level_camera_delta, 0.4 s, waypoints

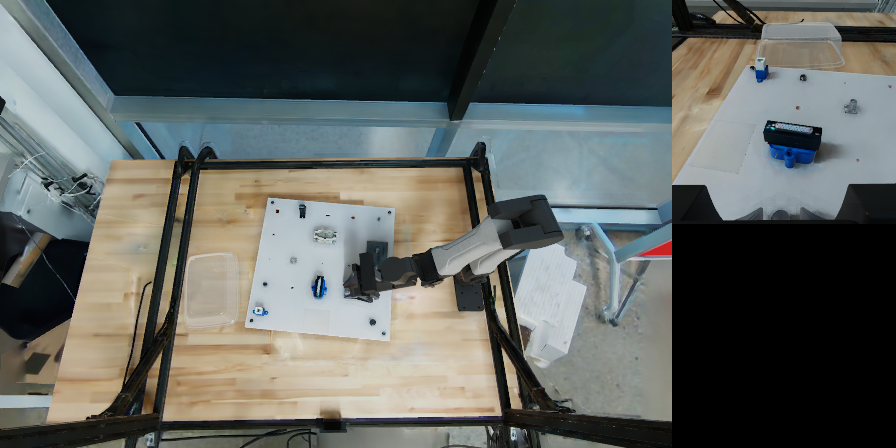R 38 1033 251, -90 44 -7, -7 0 100, 32. Camera 1078, 1 92 40, 100 -1 0

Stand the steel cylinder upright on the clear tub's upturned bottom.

R500501499501499500501
